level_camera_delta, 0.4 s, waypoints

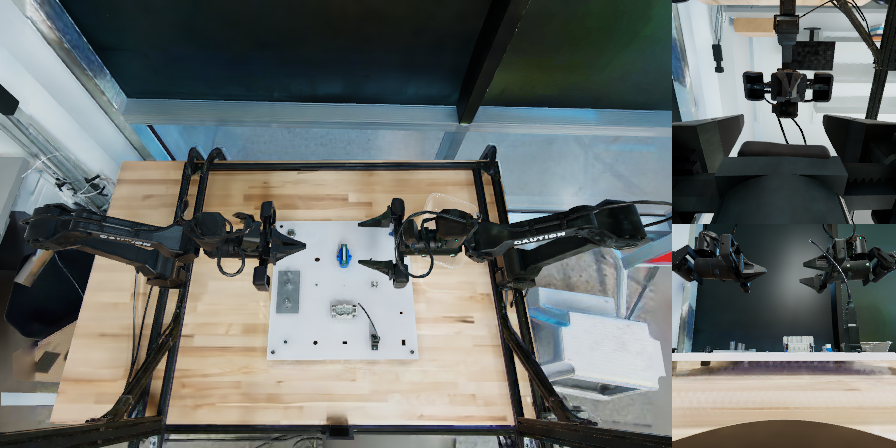R 53 746 292, -100 5 2, -2 1 -100, 80. Camera 1022, -1 91 41, 100 1 0

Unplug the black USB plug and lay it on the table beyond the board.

R535508473499498492500
